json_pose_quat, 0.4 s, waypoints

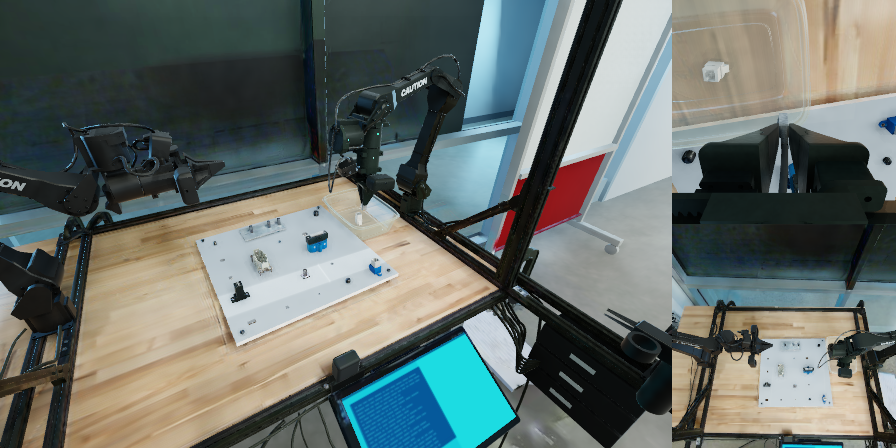R 200 32 123, 9 8 -99, 10 99 9, 8. Camera 640 670 536, -41 -74 -53, -88 48 0
{"arm": {"position": [0.200, 0.032, 0.123], "rotation": [0.043, 0.053, 0.997, 0.042], "gripper": 0.008}}

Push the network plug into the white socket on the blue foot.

{"arm": {"position": [0.258, 0.164, 0.117], "rotation": [0.114, -0.015, 0.985, 0.125], "gripper": 0.000}}
